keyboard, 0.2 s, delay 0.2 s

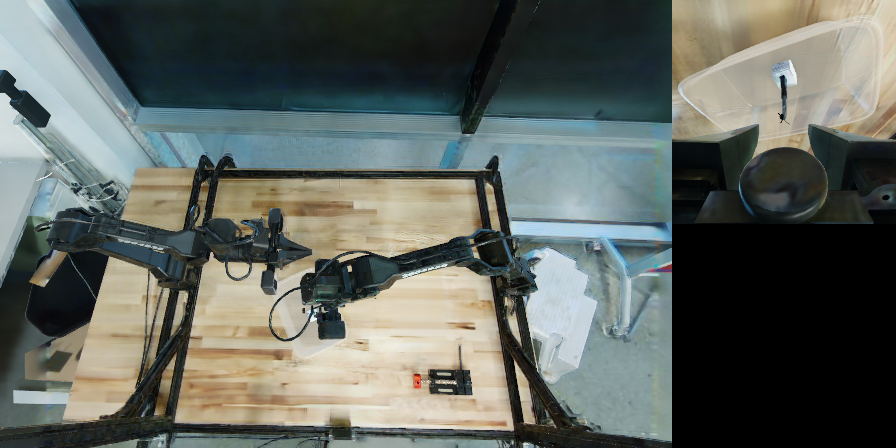R -64 927 208, -48 88 -4, 8 0 -100, 47. Camera 1046, -2 91 42, 100 2 0

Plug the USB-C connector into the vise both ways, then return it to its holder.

> a2 f5 l1 x1
